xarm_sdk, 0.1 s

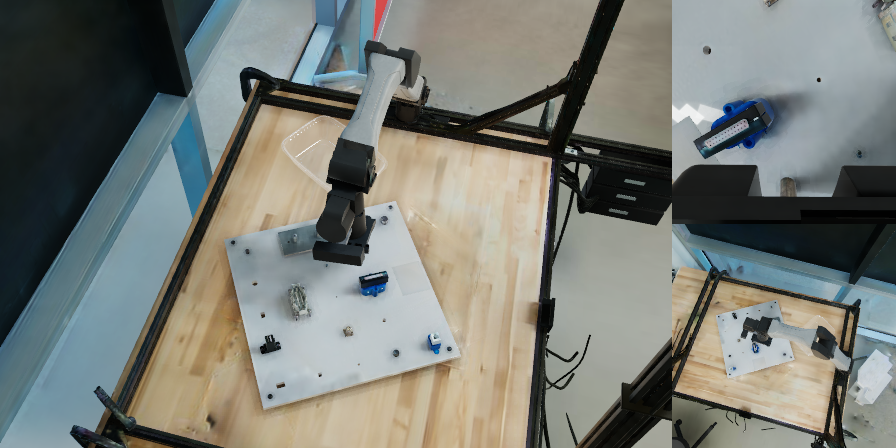R 435 -17 62, 18 14 -97, 0 -99 -14, 13. Camera 1203 130 1237, -56 -15 -81, -25 97 0
arm.set_servo_cartesian([434.8, -17.3, 62.4, -171.7, -10.3, -1.5])
arm.set_gripper_position(152)

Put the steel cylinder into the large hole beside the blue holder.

arm.set_servo_cartesian([433.8, -15.9, 58.3, -179.4, -10.4, -2.0])
arm.set_gripper_position(0)
